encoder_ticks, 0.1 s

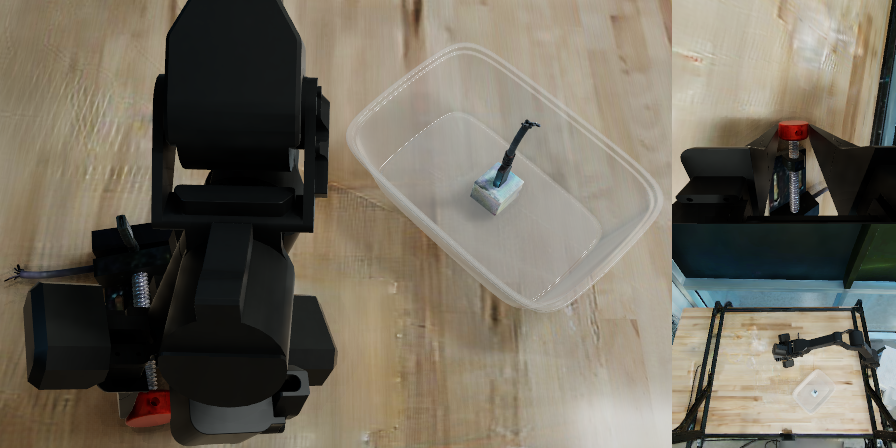R joints -1 125 90 -32 23 -20, 489 -77 28, 34 -40 -85, 16 -87 47, 33. Camera 637 38 556, -47 1 -88, -1 100 1
2037,3474,3068,1680,2313,1820,33

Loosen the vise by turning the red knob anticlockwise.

2002,3482,3111,1623,2214,1816,28
